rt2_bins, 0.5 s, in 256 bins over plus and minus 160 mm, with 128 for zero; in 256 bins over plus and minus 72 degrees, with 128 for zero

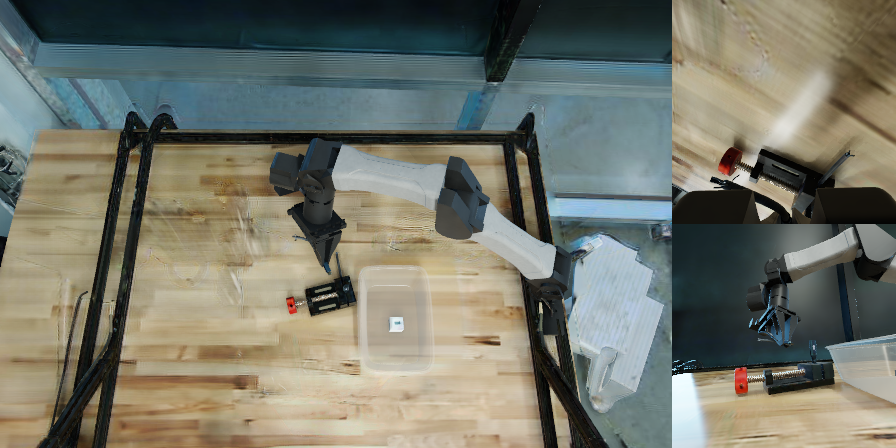R 463 -37 79, 11 42 -90, -84 -45 -31, 8. Camera 447 294 1083, -1 -38 -93, -100 0 1

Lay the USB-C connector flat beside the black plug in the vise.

0 128 127 92 129 139 123 255
